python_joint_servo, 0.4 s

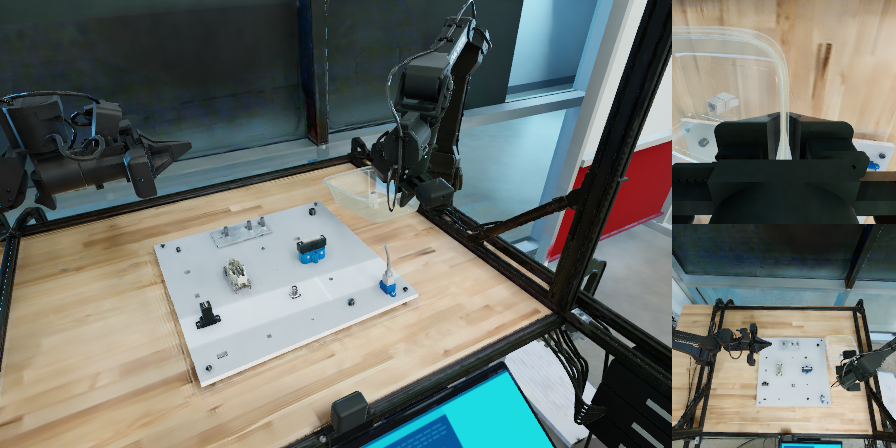R joints 34 74 55 -76 10 32, 164 74 118, 2 -19 -98, -4 98 -19, 3. Camera 633 670 536, -40 -75 -53, -88 47 0
arm.servo_j([0.587, 1.295, 0.966, -1.330, 0.172, 0.558])
arm.gripper.move(0.003)

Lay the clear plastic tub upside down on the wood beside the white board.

arm.servo_j([0.495, 1.301, 1.216, -1.456, -0.125, 0.484])
arm.gripper.move(0.000)
